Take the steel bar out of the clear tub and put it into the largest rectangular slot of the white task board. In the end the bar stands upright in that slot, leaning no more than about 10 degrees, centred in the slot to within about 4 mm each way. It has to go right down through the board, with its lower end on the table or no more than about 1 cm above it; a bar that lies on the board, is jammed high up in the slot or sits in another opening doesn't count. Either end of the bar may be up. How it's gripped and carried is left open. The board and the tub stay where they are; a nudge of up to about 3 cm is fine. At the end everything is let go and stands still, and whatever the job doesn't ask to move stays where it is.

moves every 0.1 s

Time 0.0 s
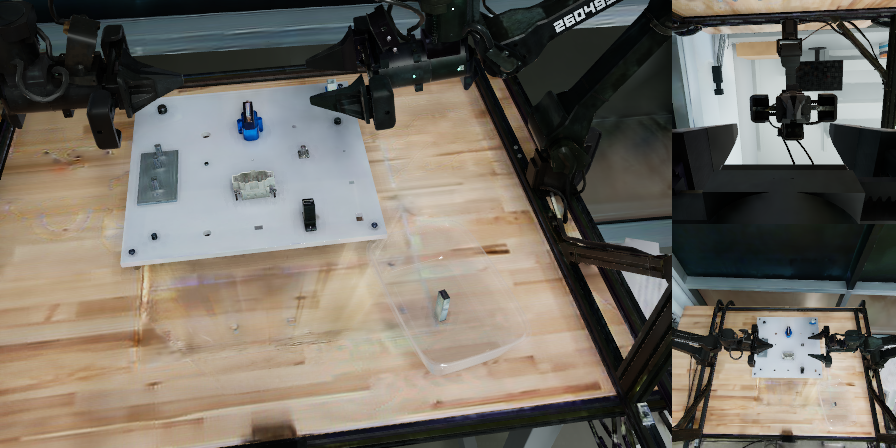C548 R491630431402515487512498401080

R504504495496504494500
R509507490493508488500
R515511483491510484491
R518513480491510484491
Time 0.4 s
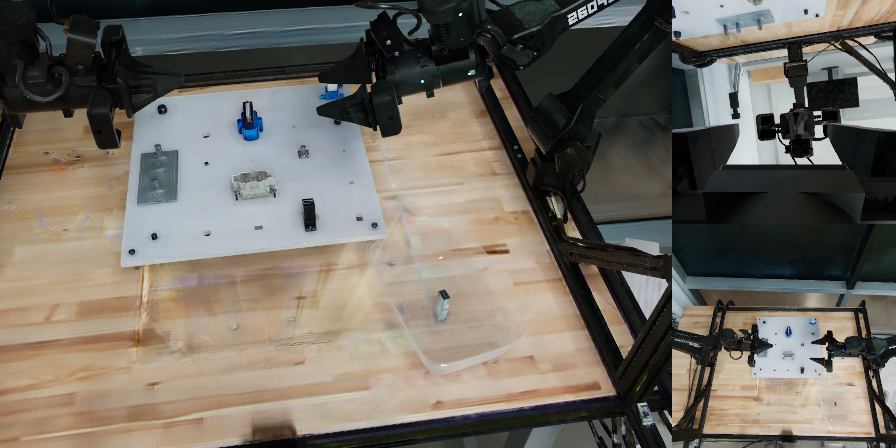C548 R496633426405530496501488401075

R519515478491510485490
R519514479490510486494
R519514479491510485492
R518513479491510485495
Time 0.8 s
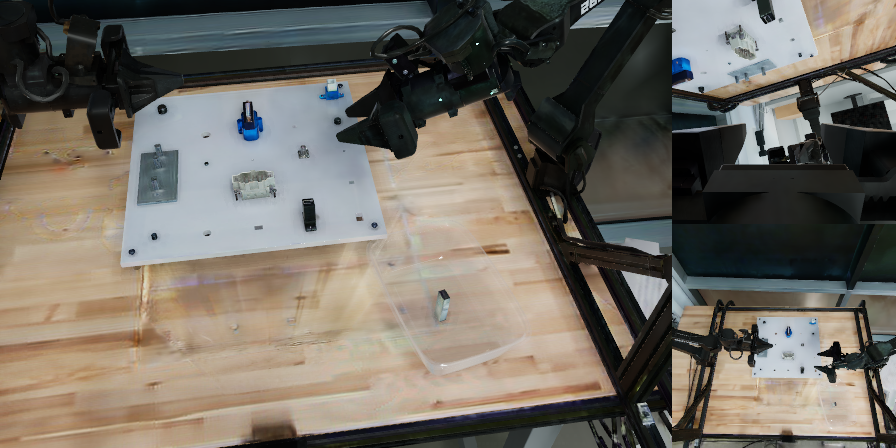C548 R504638417412548504484478404064

R519514478491510484492
R519515478490510485494
R519515478491510485492
R519515477491510485495
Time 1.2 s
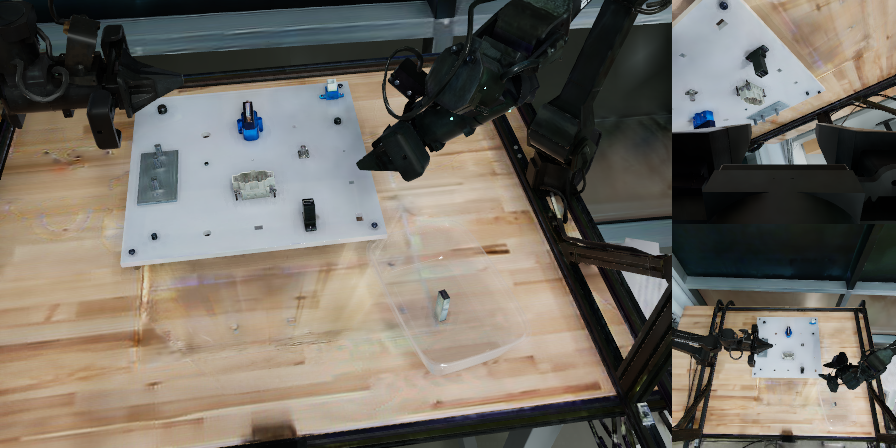C548 R512643408425566509465472411055

R519514478491510485493
R519515478490510485495
R519516477490509484492
R519516477490509484494
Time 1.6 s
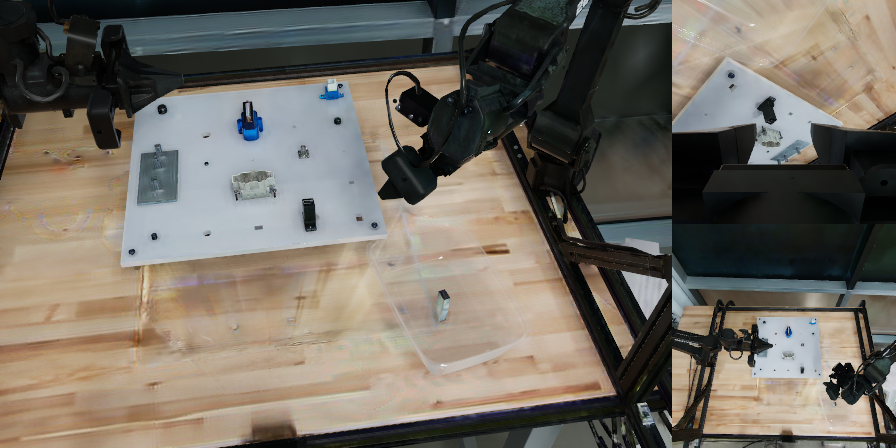C548 R519649399442581509447470421046

R519516478491510484492
R519517478491510485495
R519517478491510485492
R518517478490510485495
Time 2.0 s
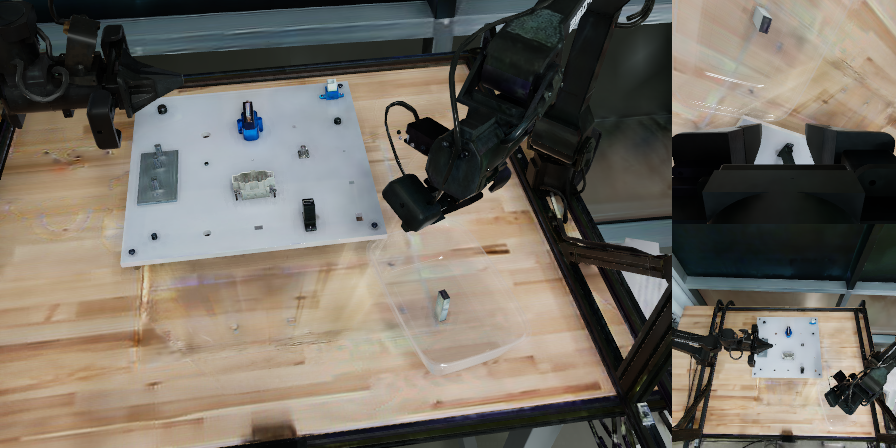C548 R527656390461592505430474434036

R518518479490509484500
R516518481491508486500
R510512487495506491500
R507511491495505492500
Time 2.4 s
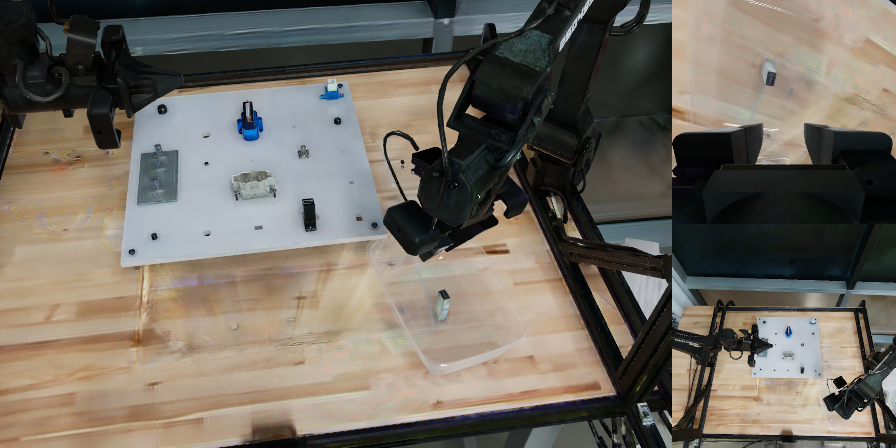C548 R532661384477597499419480444035

R506511492495505492500
R507511492495505492500
R506509493496504494500
R504505496498502496500
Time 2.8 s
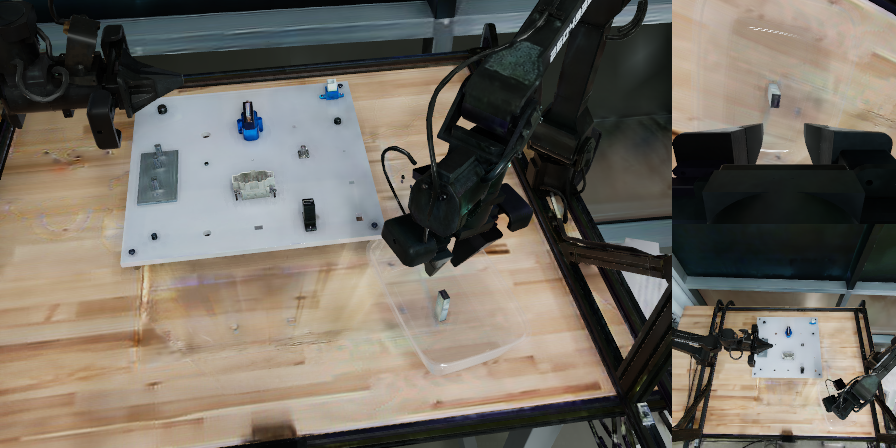C548 R534665381486599494415484450035

R502505498498502496500
R501505499497503495500
R502507499497504494500
R502506498497503495500
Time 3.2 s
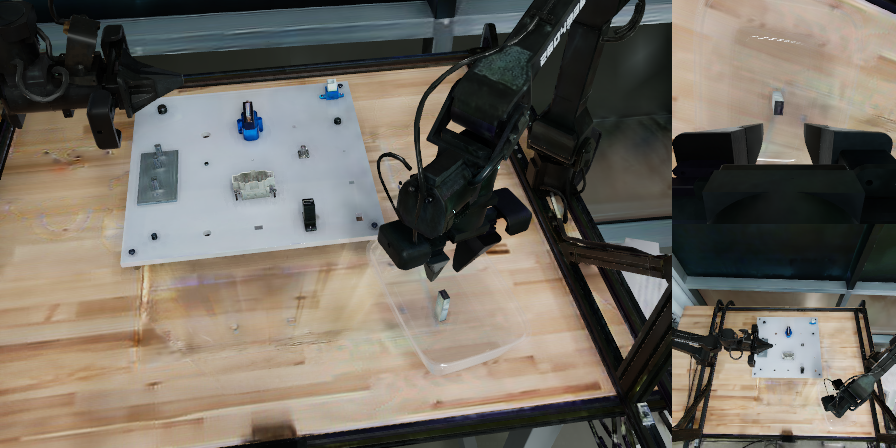C548 R535667381492599491412489455035

R502506498497503495500
R502505499497503495500
R501504499498502497500
hold
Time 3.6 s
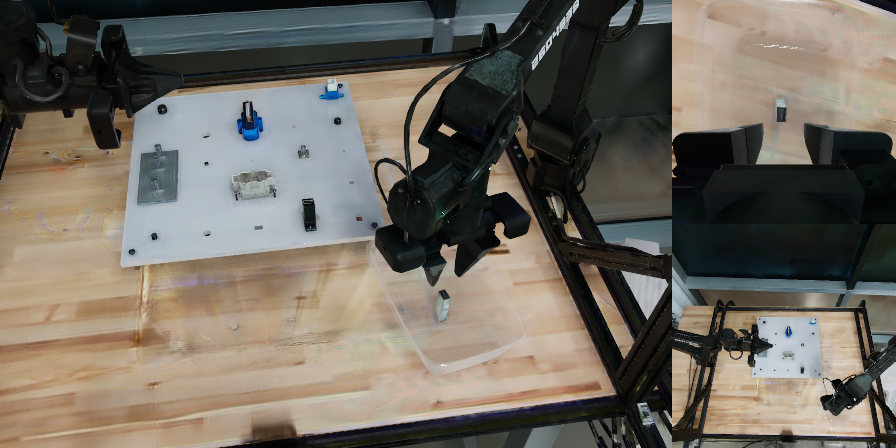C548 R535669380496599488409492458035

hold
hold
hold
R501508499505500499500
R502514499509501498500
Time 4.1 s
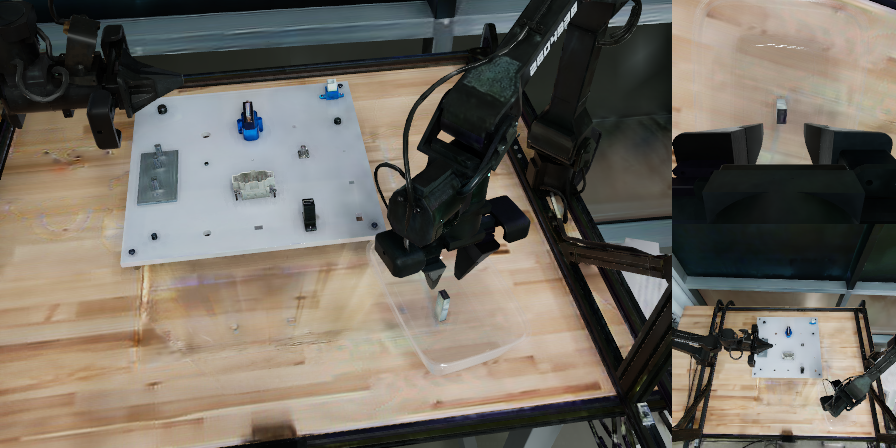C548 R536671380497600492409494458035

R502515498509501497500
R501510498506500498500
R500509499
R499508500
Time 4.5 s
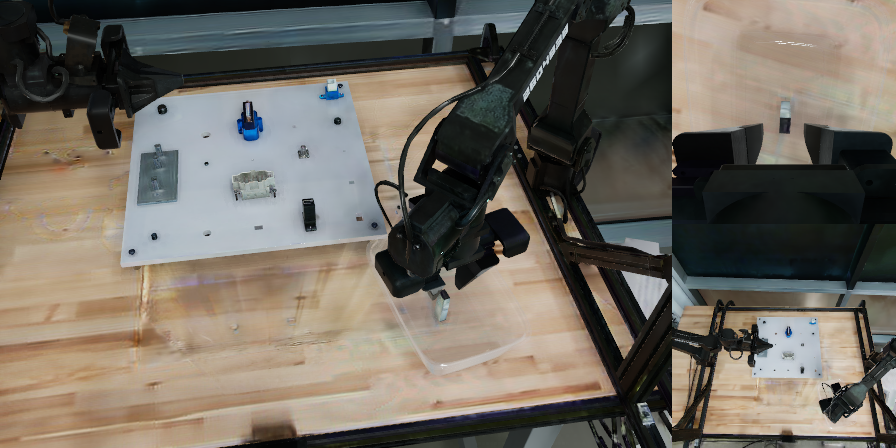C548 R536675379500600499409499458035

R499507500
R500506500
R500505500
R500506500500500500494
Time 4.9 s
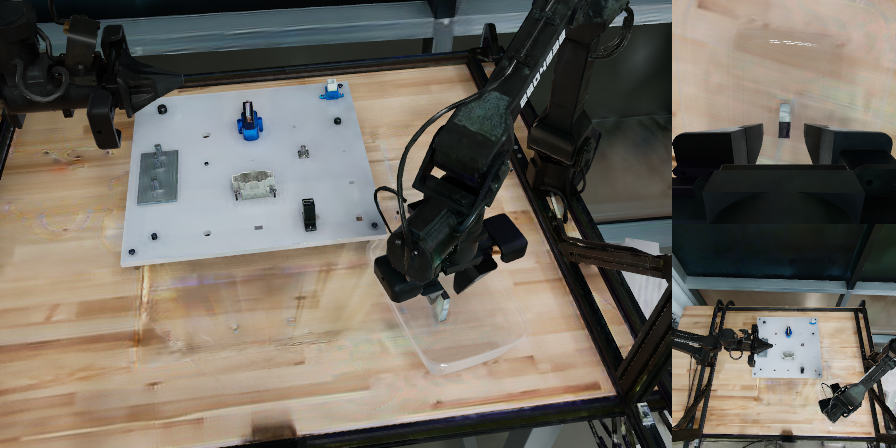C548 R536677380500600499409499458034

R500506500500500500494
R500505500
R500502500500500500471
R500501500500500500471
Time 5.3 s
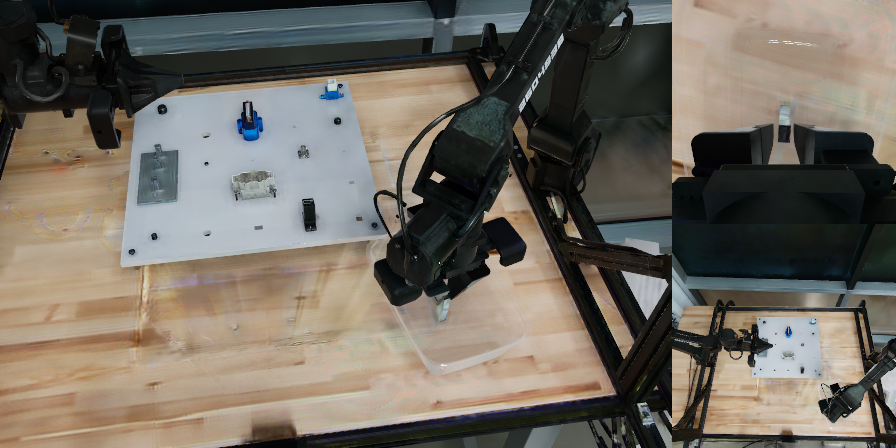C548 R536679380499600499409499458014

R500500500500500500484
R500500500500500500492
R500500500500500500492
R500500500500500500492
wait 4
R499483502
R498466504
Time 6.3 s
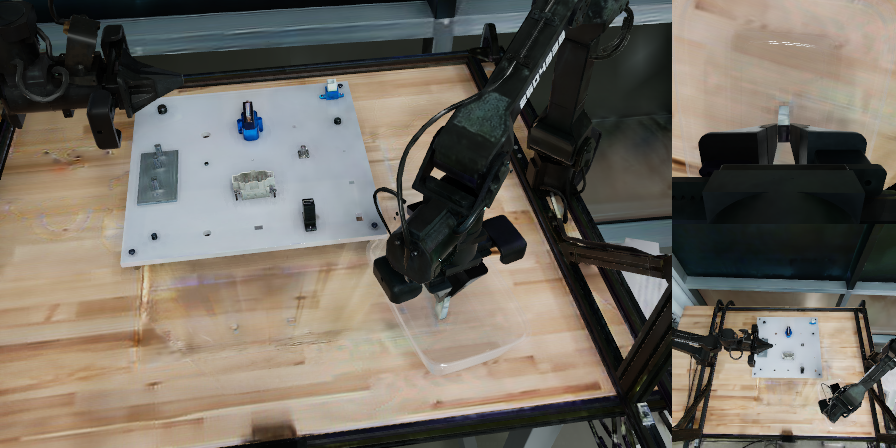C548 R536675380499600499409499459010

R493454512497502502492
R489453519494505504492
R485464524494506505492
R484475527495505504492
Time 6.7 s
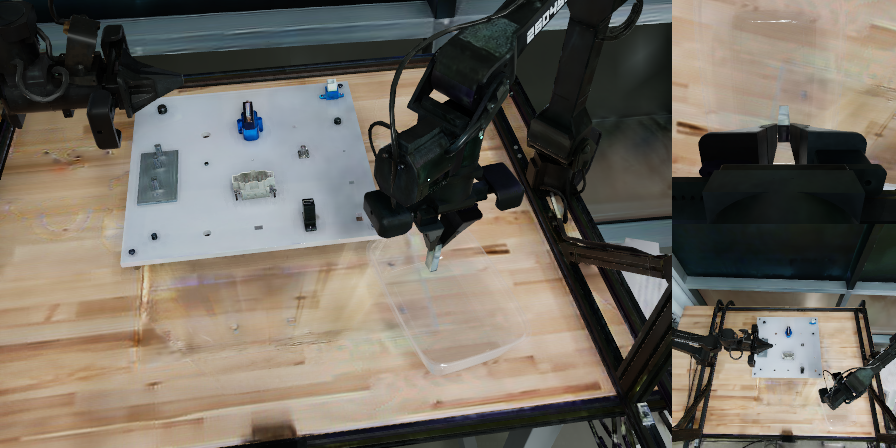C548 R531659388494600493407492465010

R484482528495504504492
R490490517497502502492
R489495518497502502492
R485497524496503503492
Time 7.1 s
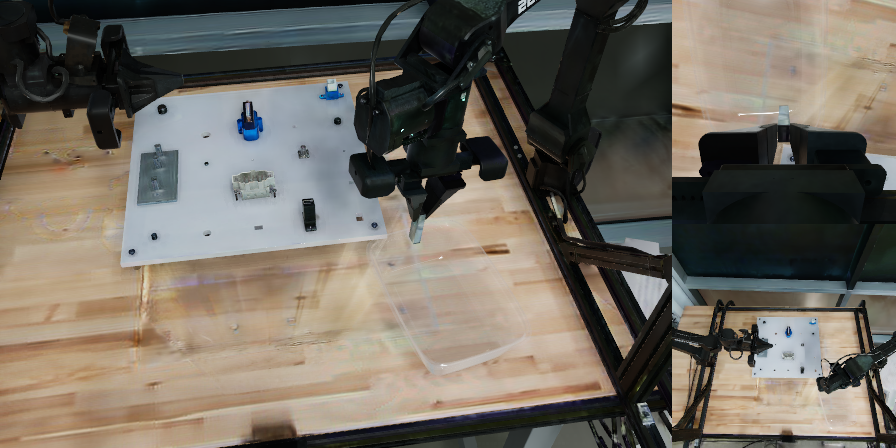C548 R526655396491599488406487470010

R480496532495505504492
R488497519497502502492
R489502519497502502492
R485506523496503503492
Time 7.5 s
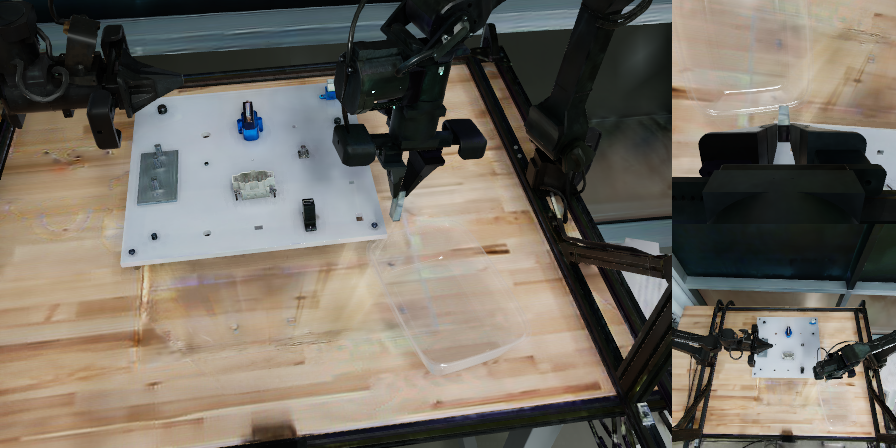C548 R520655406487598483405483475010

R481508531495505504492
R488504518497502503492
R491508515497502502492
R490512516497503502492
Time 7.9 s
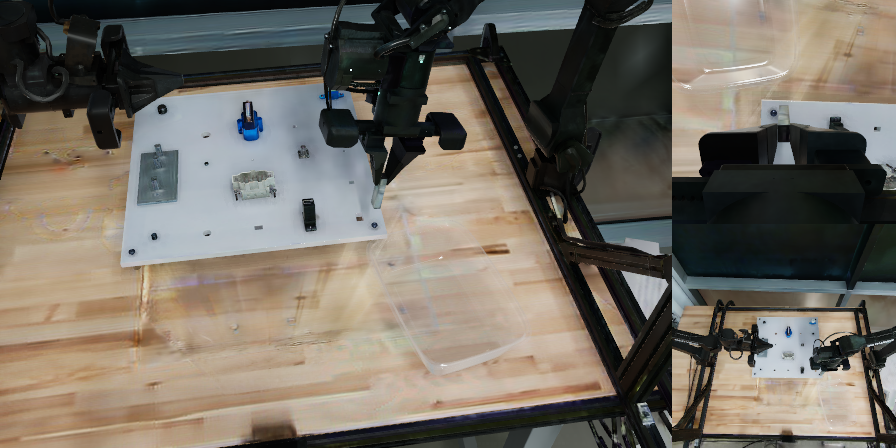C548 R515659414482596479404478480010

R489514519496504503492
R492511514497502503492
R495506508
R497507505498501501492
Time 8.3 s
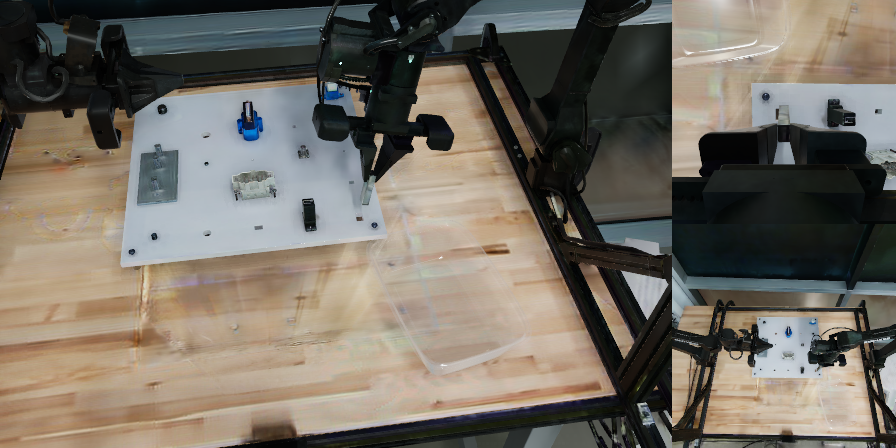C548 R512663419479595476405474484010

R498508503498502502492
R499509503498502502492
R499507502498502501492
R499506503
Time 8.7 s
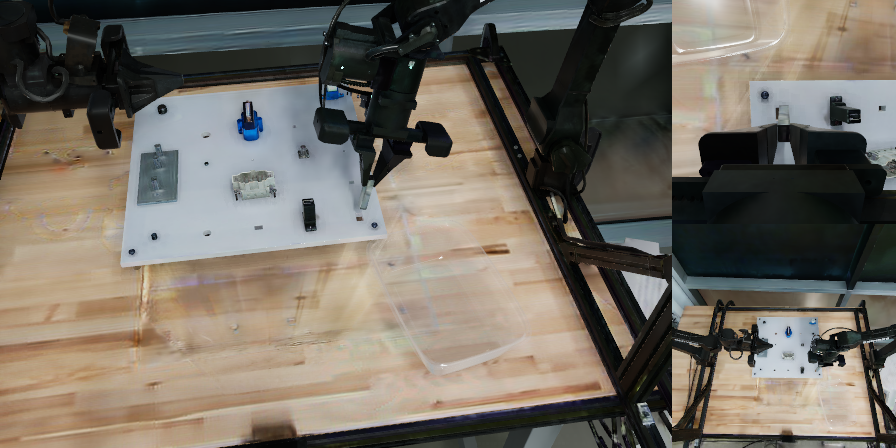C548 R512666420476594475405472487010

R499505502498501501492
R500506502
R499506502498501501492
R499503502
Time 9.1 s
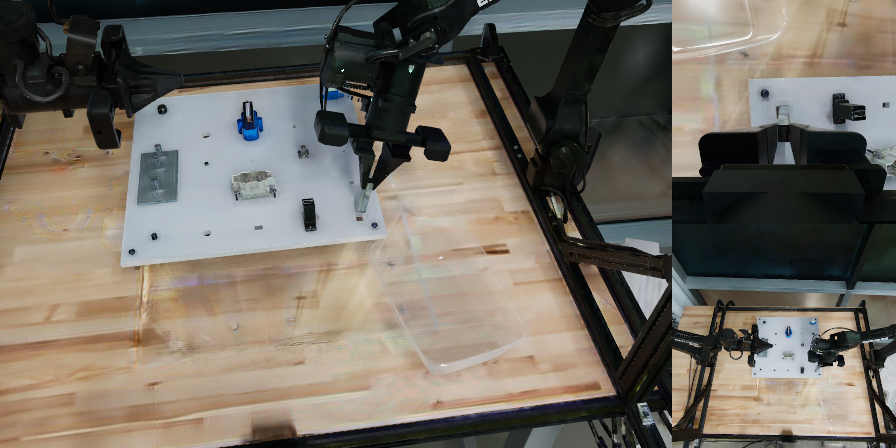C548 R511668421475593473405471490010

R499501501
hold
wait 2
R499504500
R498511499
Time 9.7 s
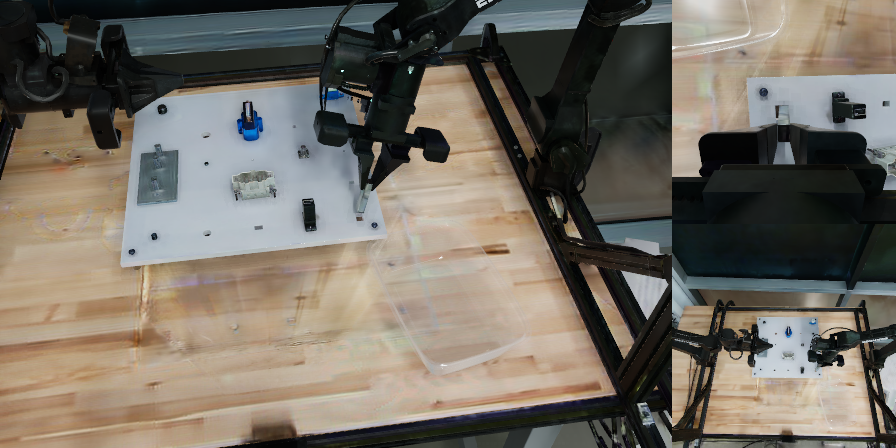C548 R511669421474593473405471490010

R498513499
R498511498
R500508499
R500505500
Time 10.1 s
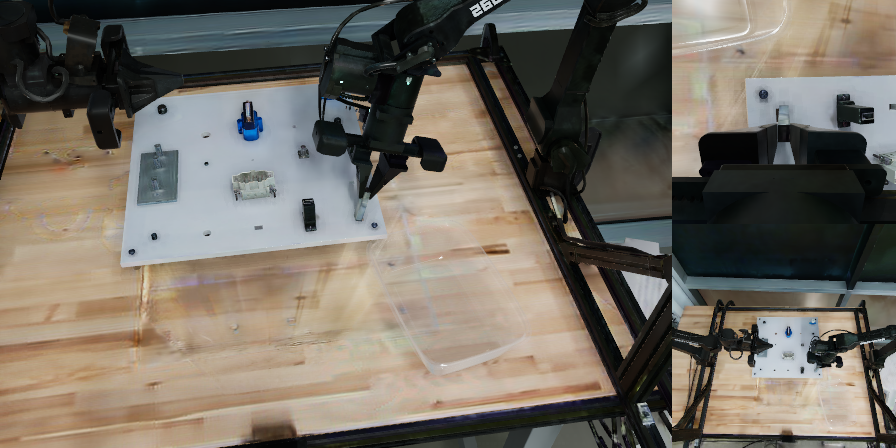C548 R511672421474592472405470490010

R503503503
R504501505
R505501506
R506502506
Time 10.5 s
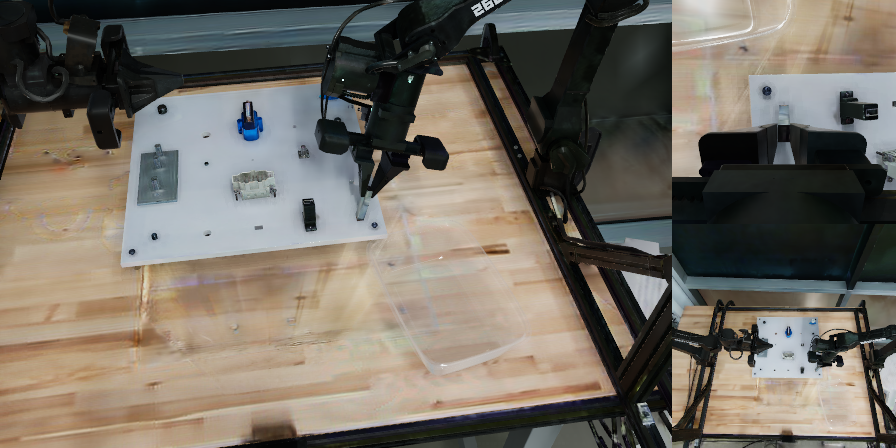C548 R511673422474592472405470490010

R503503503502501499492
R500505500504501497492
R498505499508500493492
R497503498510500490492
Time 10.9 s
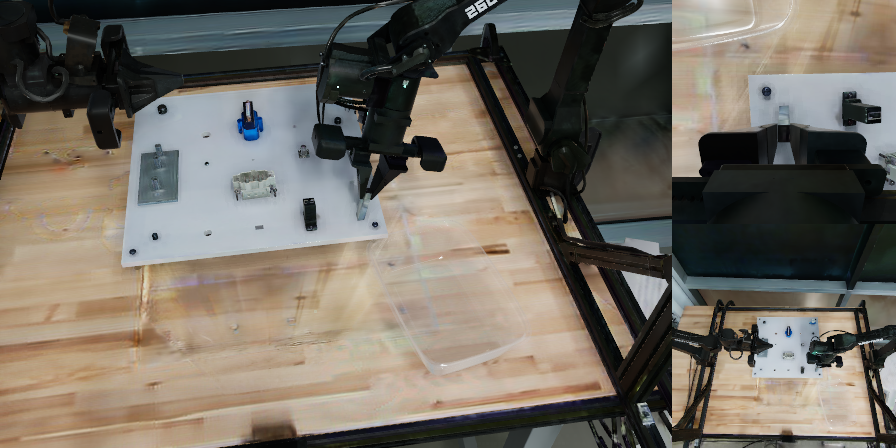C548 R511674421479595478404476487010

R497503498511500488492
R497503498511501489492
R498502498508501493492
R499504498506500494492
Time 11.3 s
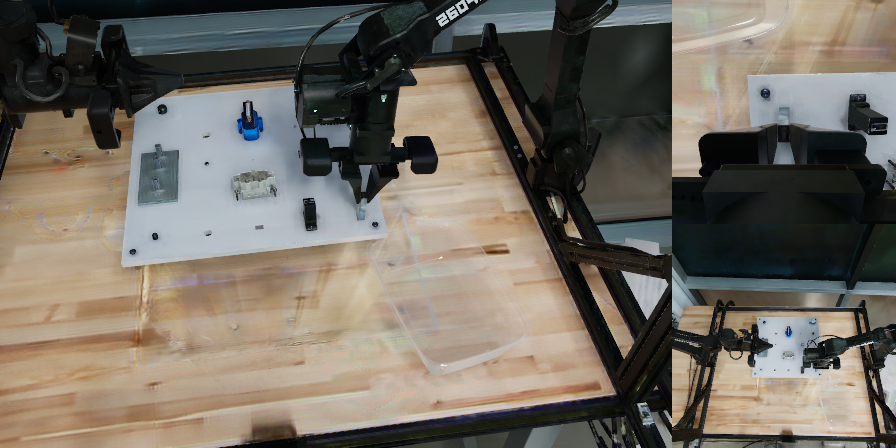C548 R510675420491599490402490486010

R498506498506500494492
R497506498507500493492
R498503498506500495492
R499501499503501498492
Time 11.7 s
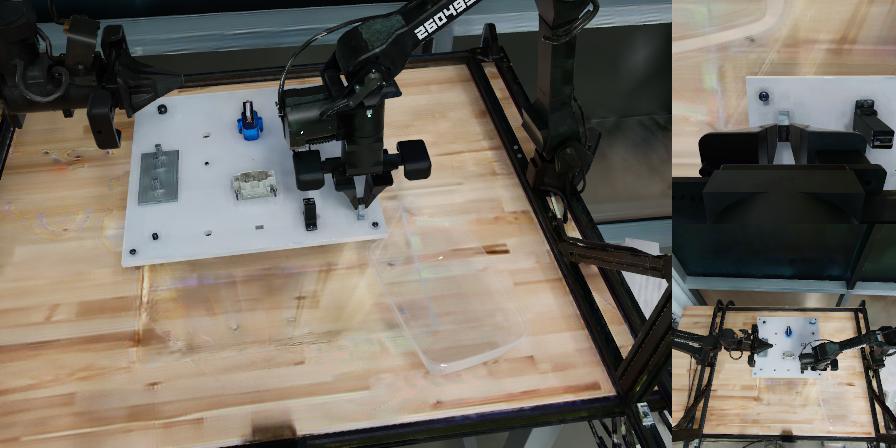C548 R509676420499600499401499485010

R499502499
R500503500
R501504500
R500500500
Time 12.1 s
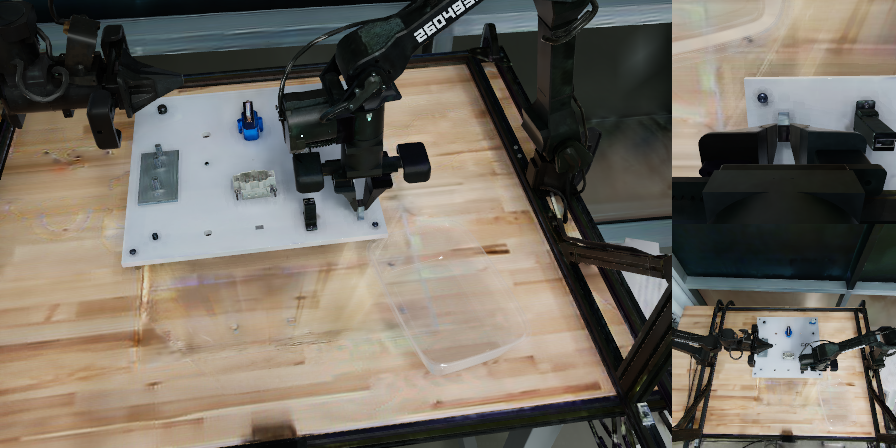C548 R509677420499600499401499485010

R500500500
hold
hold
hold
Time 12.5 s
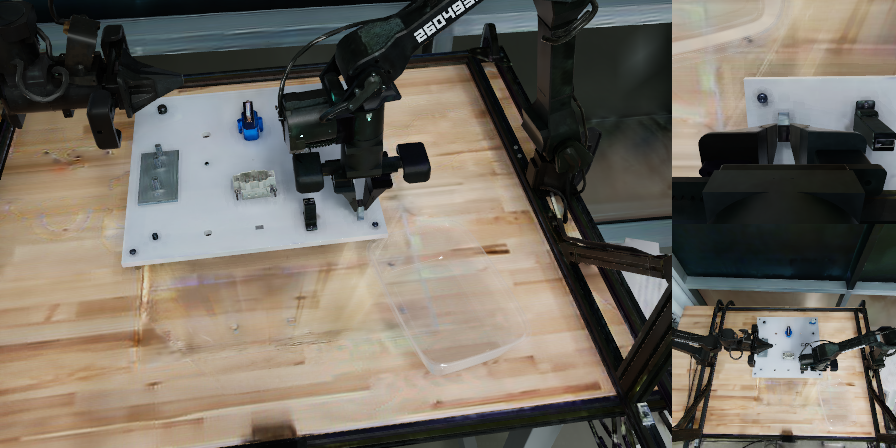C548 R509677420499600499401499486010

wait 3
R500503500
R500506500
R500506500
R500504500
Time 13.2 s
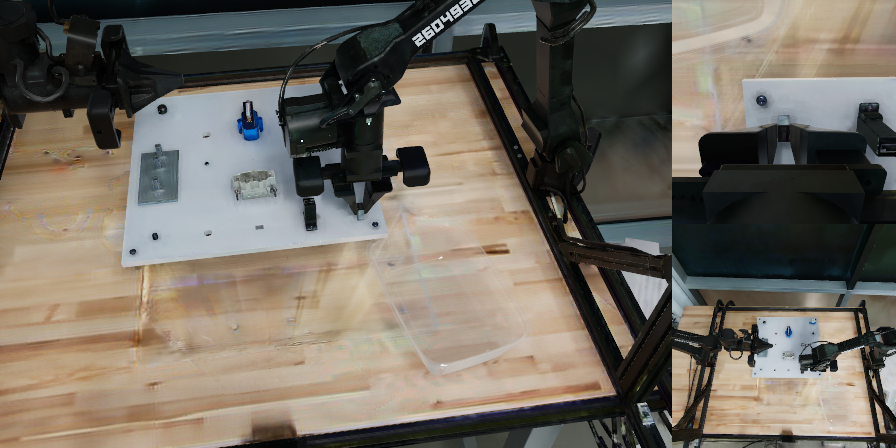C548 R509679420499600499401499486010

R500502500500500500524
R500501500500500500524
R500500500500500500518
hold
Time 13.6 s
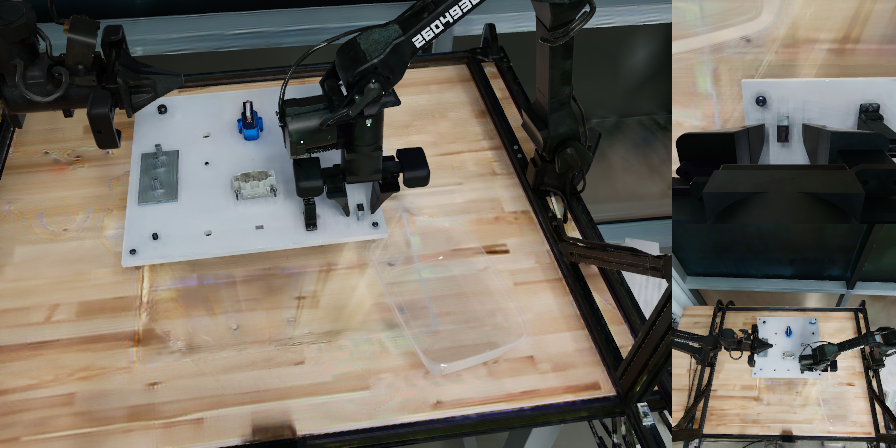C548 R509680420499600499401499486032

hold
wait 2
R500489500
R500478500
R500463500
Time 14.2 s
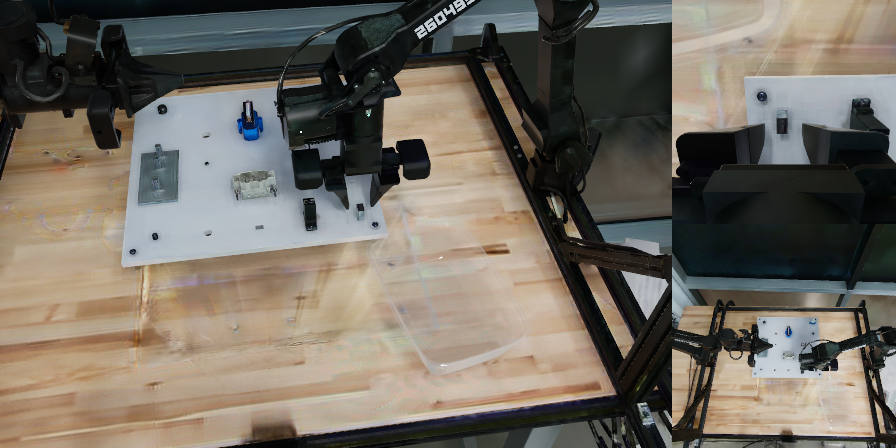C548 R509674419499600499401499486032

R501456500
R500458500
R500465500
R500481500
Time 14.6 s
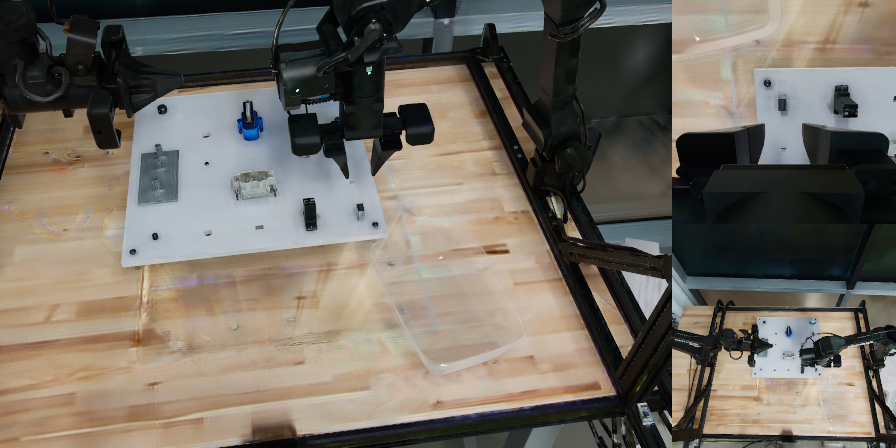C548 R509659419499600499401499486032

R500493500
hold
hold
hold
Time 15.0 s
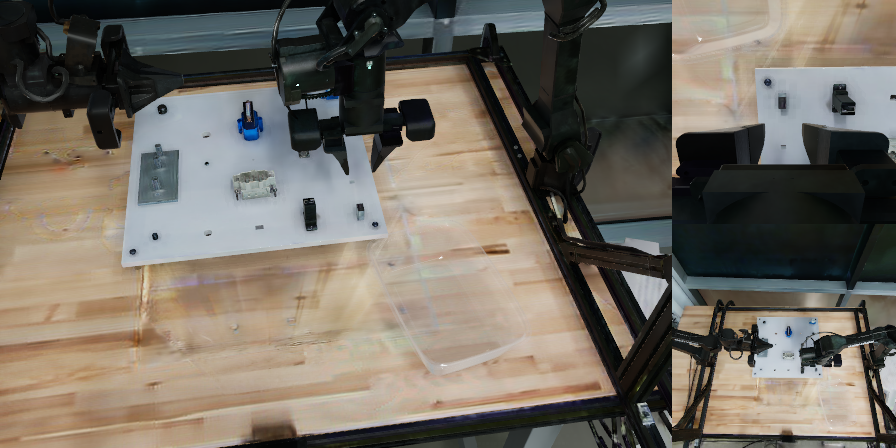C548 R509658419499600499401499486032

hold
hold
hold
hold
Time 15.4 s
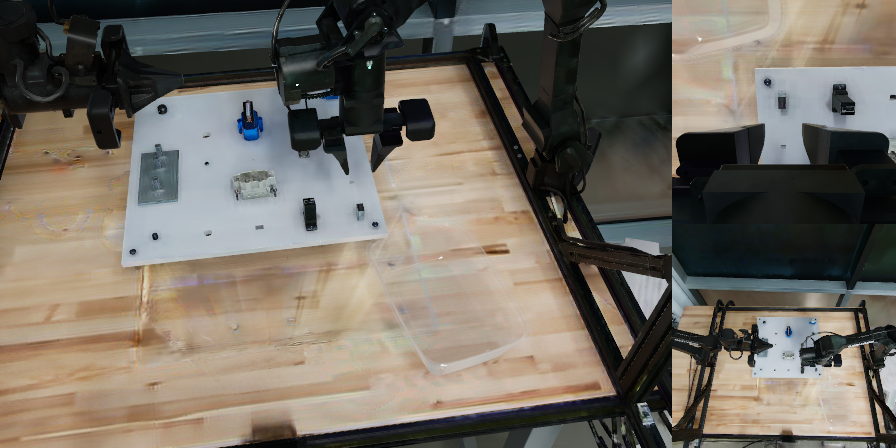C548 R509658419499600499401499486032

hold
hold
hold
hold
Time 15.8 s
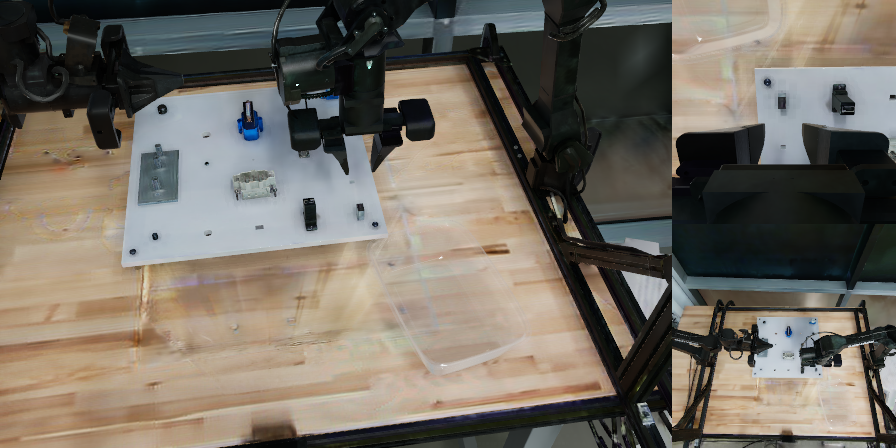C548 R508658419499600499401499486032

hold
hold
hold
hold
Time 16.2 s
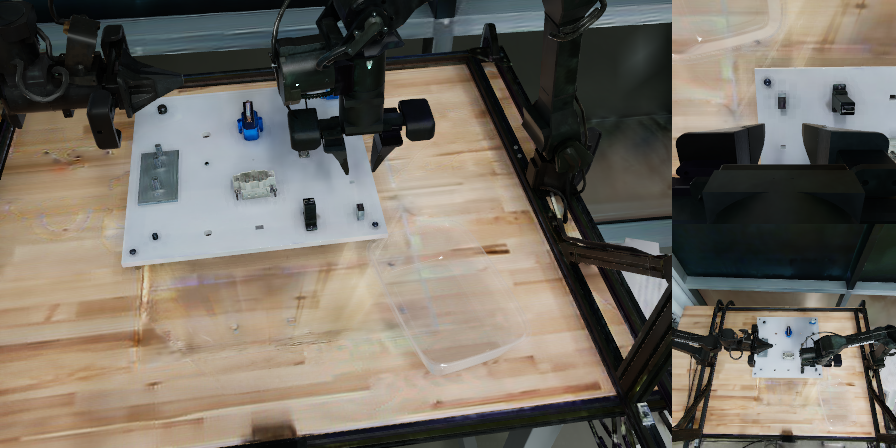C548 R508658419499600499401499486032

done
